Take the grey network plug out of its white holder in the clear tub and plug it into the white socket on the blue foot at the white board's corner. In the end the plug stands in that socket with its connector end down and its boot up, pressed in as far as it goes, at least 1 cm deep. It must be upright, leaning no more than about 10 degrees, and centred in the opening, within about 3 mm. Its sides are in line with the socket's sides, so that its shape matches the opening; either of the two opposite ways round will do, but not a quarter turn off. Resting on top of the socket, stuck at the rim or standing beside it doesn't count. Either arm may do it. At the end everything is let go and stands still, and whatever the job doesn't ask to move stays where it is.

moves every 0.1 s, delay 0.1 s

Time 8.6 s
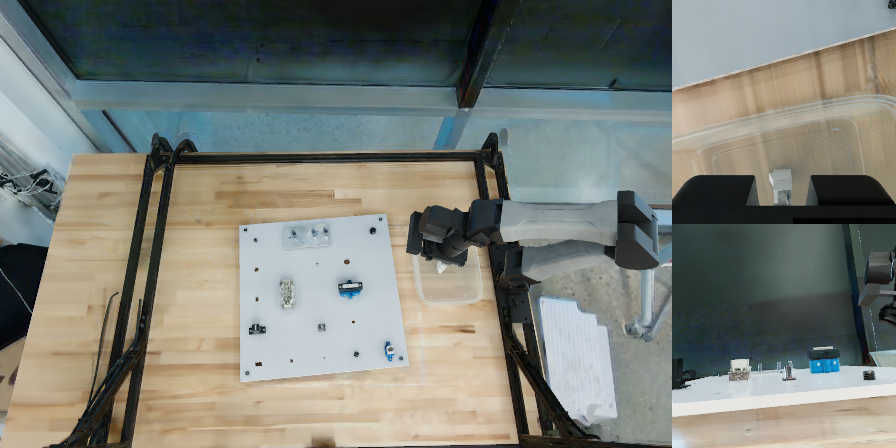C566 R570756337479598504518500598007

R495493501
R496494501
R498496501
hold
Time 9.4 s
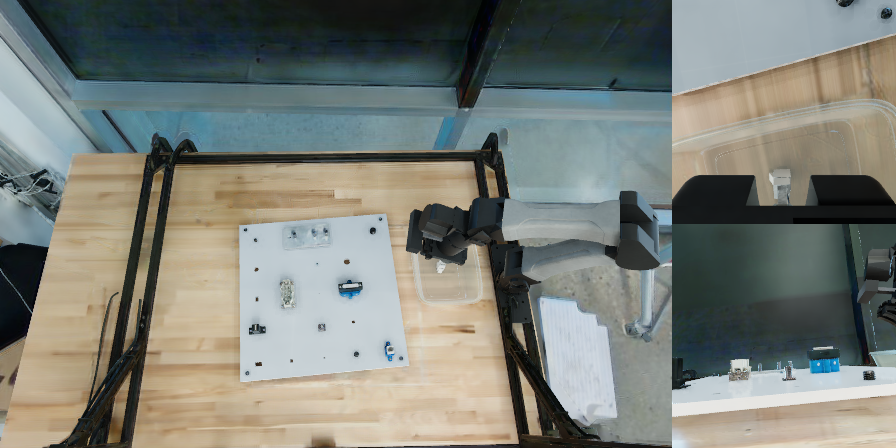C566 R569754337478597504518500598007

R499493500
R499486500
R496471494502498502493
R494461488503497503493
R484463467507494505493
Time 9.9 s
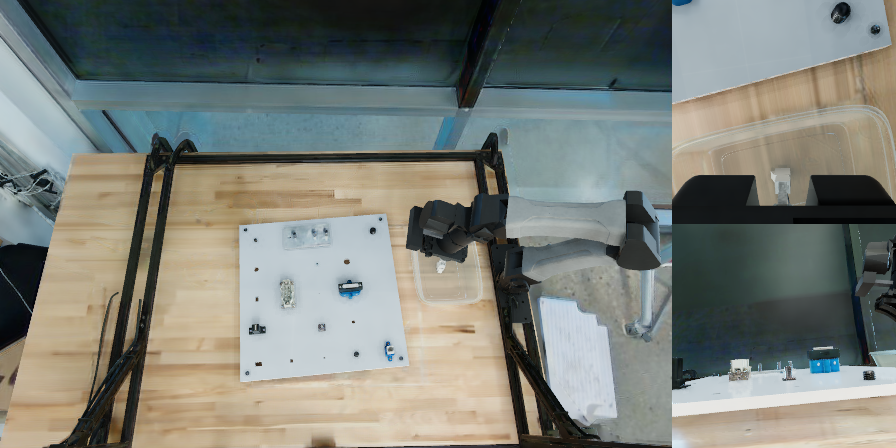C566 R567748336475597505516499599007

R477470451509493506493
R471486439511494507493
R466496439512498507493
R460505441513501509493
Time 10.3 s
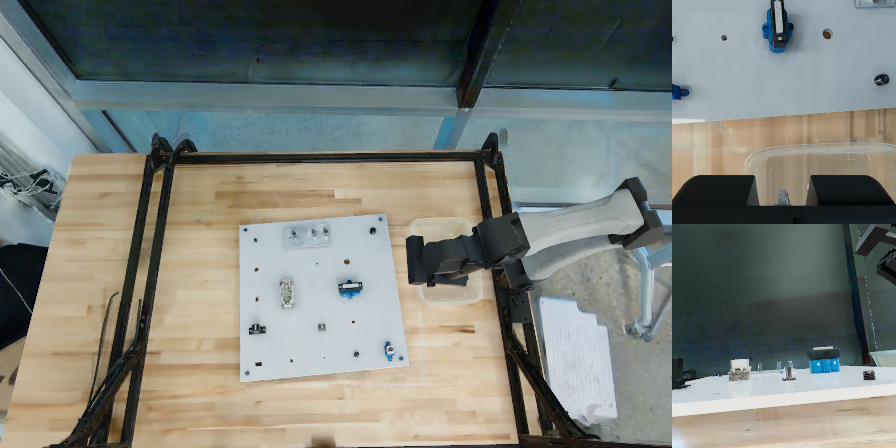C566 R559737318466594507497492600007

R452506440512502512493
R451506444509503515493
R452507448507503515493
R460509458505503513493
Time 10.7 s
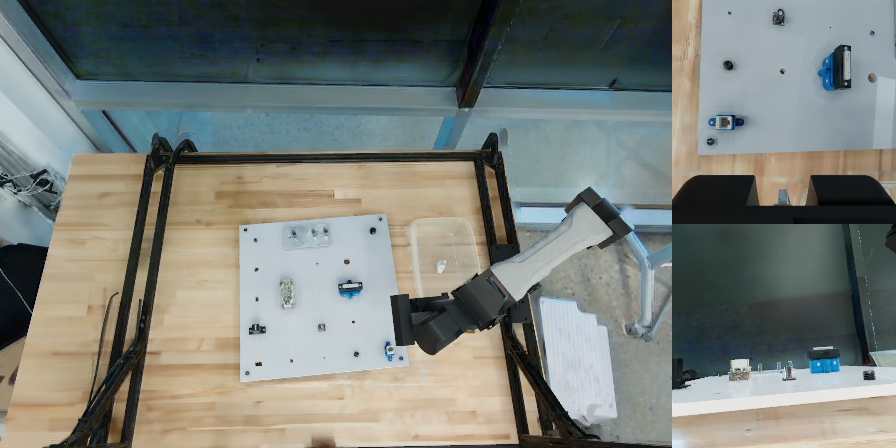C566 R548739298459590516491479597007

R466511464504502511493
R475512474502502508493
R481512480501502506493
R486509488500502505493
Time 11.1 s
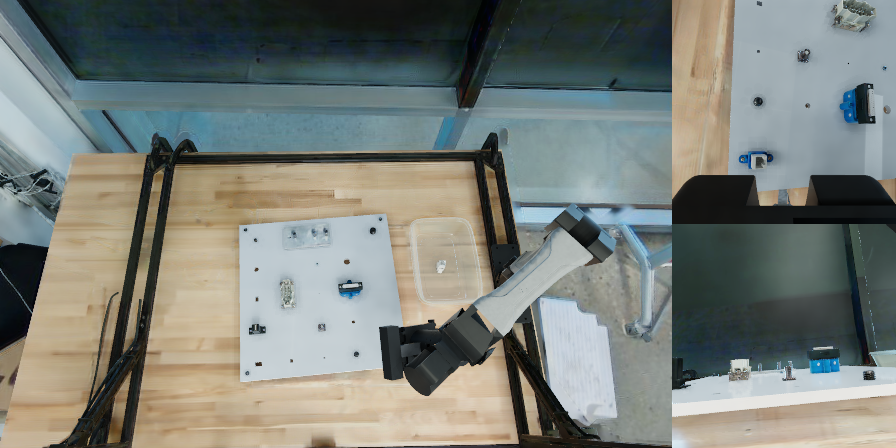C566 R540741288453586520492473596007

R490507491500502504493
R492505493499502503493
R493506493
R494506493
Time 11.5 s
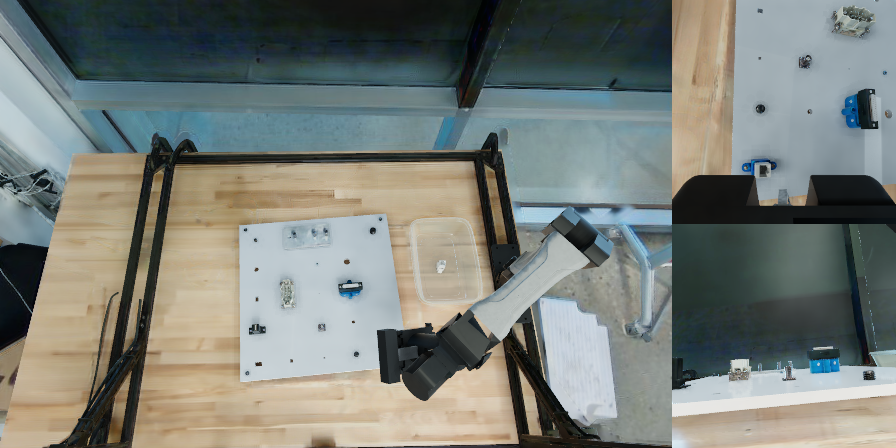C566 R539742287451585520493473596007

R494507494
R496506495
R497503496
R498501498
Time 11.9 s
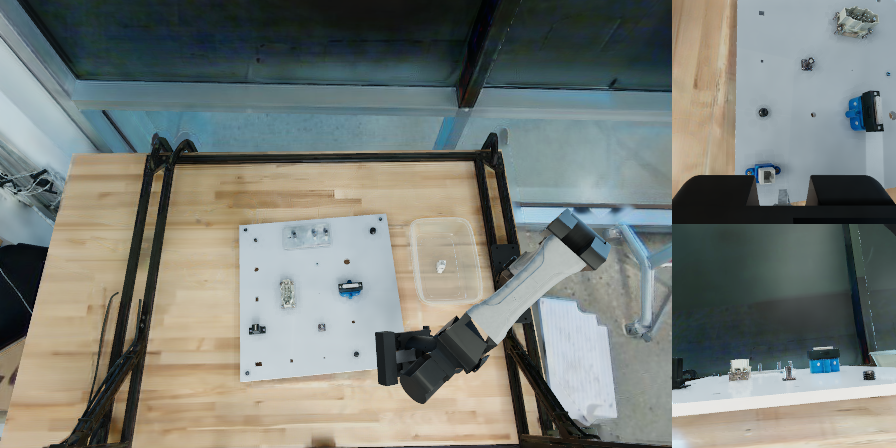C566 R537743286451585521494473596007

hold
hold
hold
hold
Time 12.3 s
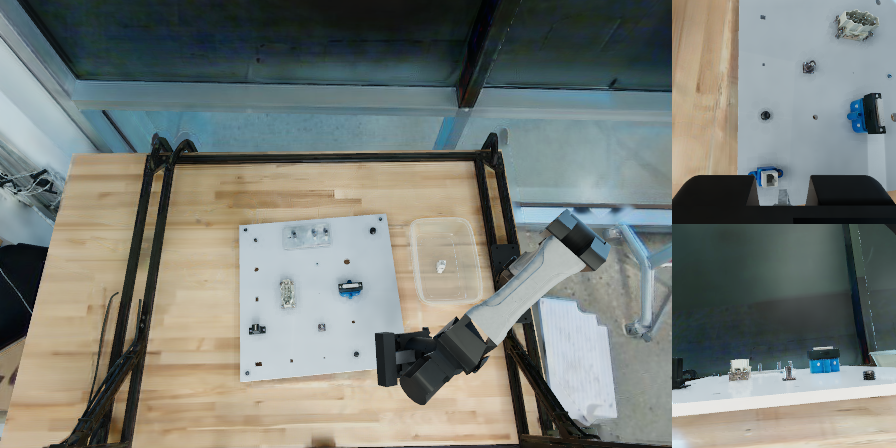C566 R537743285450584520495474596007

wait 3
R500500500
R498500500
R495500498
R492500497
R492503497
R493507498
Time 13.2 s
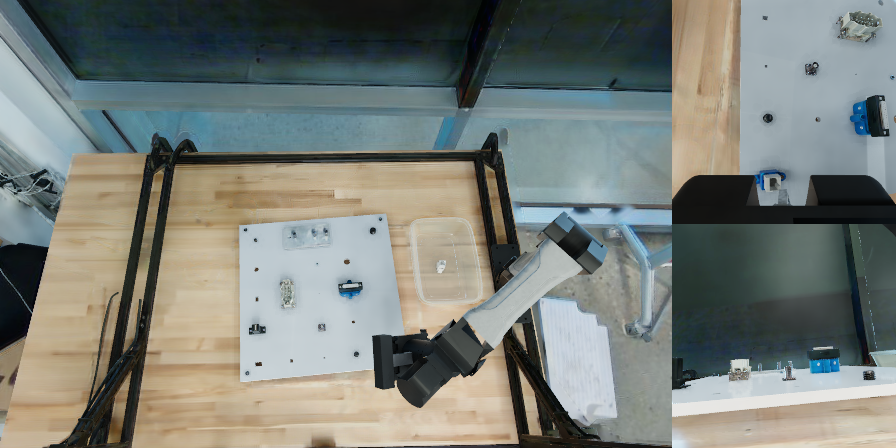C566 R536744284450584520495474596007

R495508499
R496508499
R498507501
R499507502
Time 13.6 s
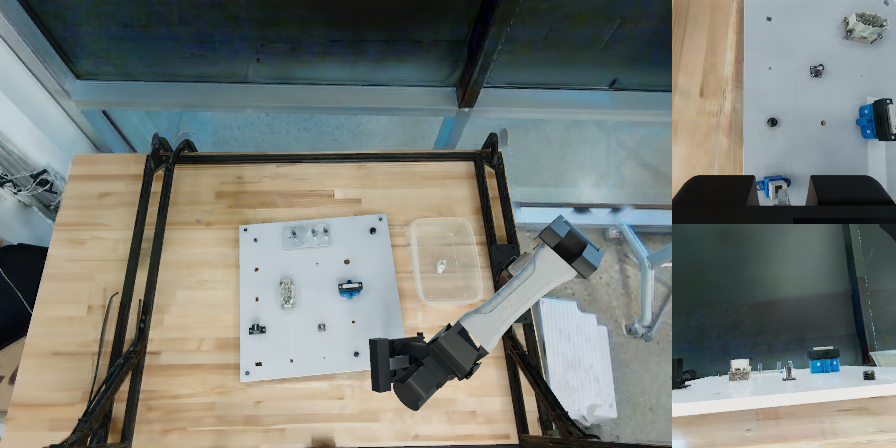C566 R534746283450584520495474596007

R501507504
R502507505
R503507506
R503507506502501498493
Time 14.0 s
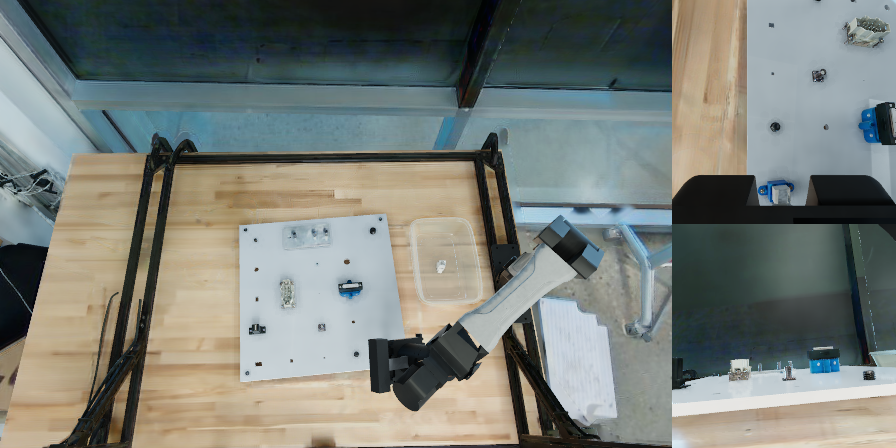C566 R533745282448584519495475597007

R504507506502500498493
R504507505
R503505504
R501502502
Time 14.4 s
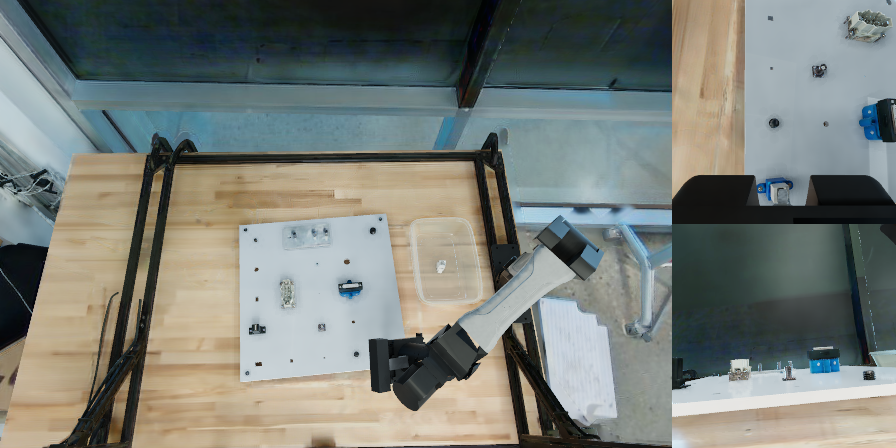C566 R534747283450584520495474596007

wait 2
R499501502
R499502502
R499504502
R499504502
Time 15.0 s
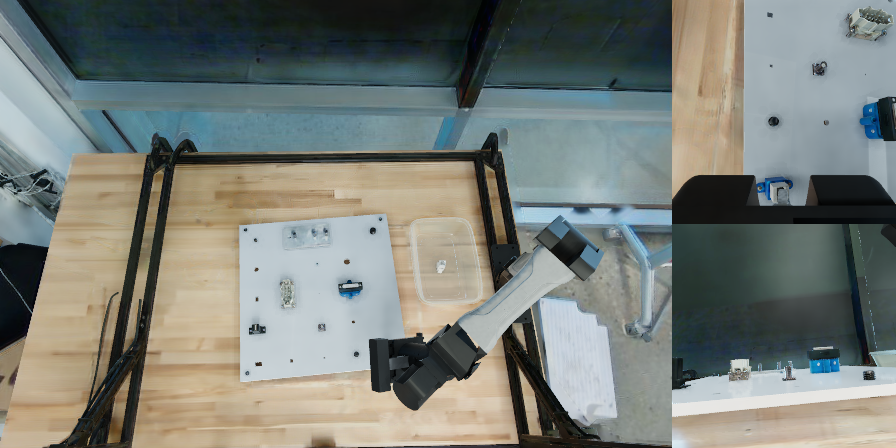C566 R534748283450584520495474596007

R499504502
R498504501
R498504501
R498504501
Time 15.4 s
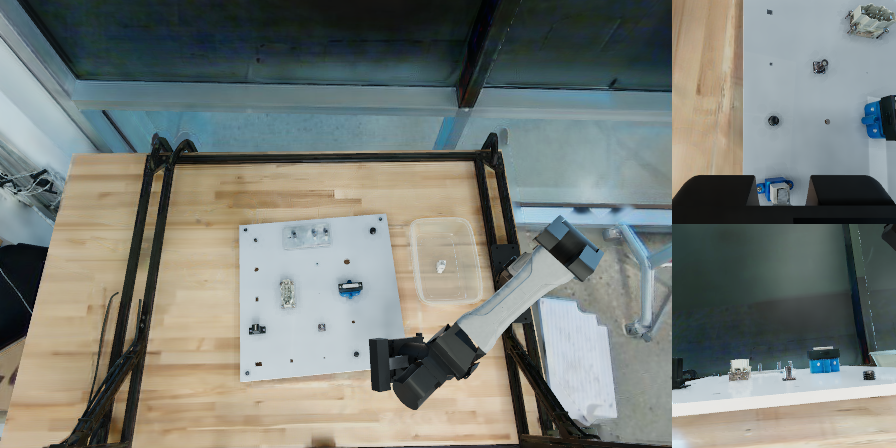C566 R534749283450584520495474596007

R499504502
R499505502
R499504502
R499505502
R499504502
R499504502
R499504502
R499504502
R499503501
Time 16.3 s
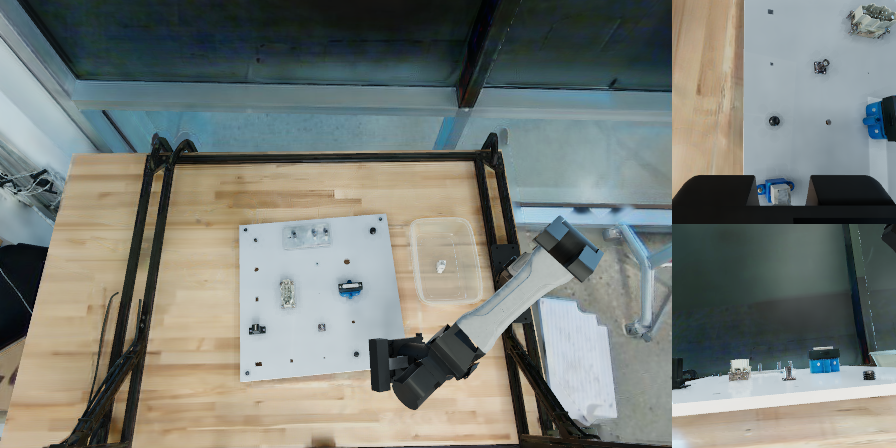C566 R534750283450584520495474596007

R499502501
R499502501
R499502501
R499502501
R499502501
R499502501
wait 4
R500501500
R502501499
R503501498500499500493
R505501498
R506501498
R507501498
R507501498
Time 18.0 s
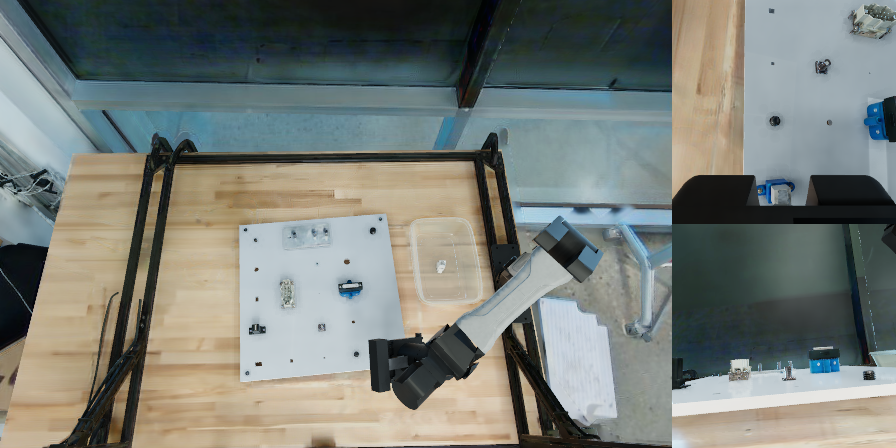C566 R534750283450584520494474596007

R507500498
R507501498501499499493
R507502498
R507503498
R506504498
R506504498
R506505498502499498493
R506505498
R506505498
R506505498
R506505498
R506505498
R506505498
R506505498
R506505498
R506505498
R506505498
R506505498
R506505498
R506505498
R504505499499500496493
R503505499497501495493
R503505499495501492493
R503505499493501490493
R503505500492501489493
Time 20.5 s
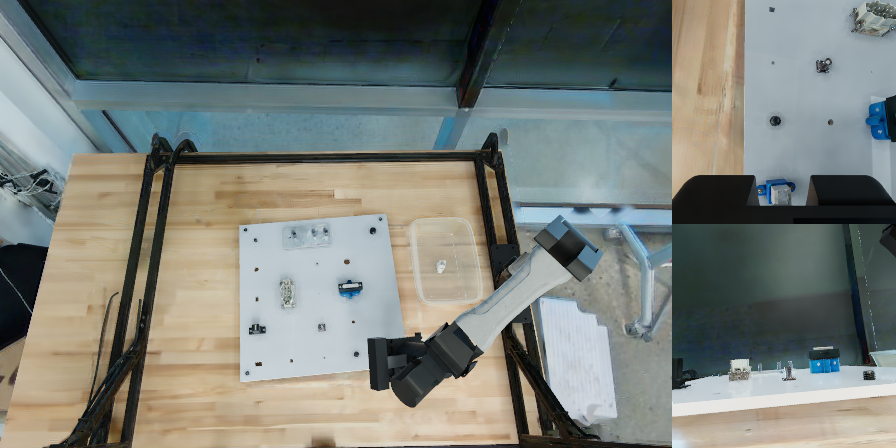C566 R534750283451585518494476597007

R503505500493500488493
R503505500494499488493
R503506500494499488493
R503506500494499489493
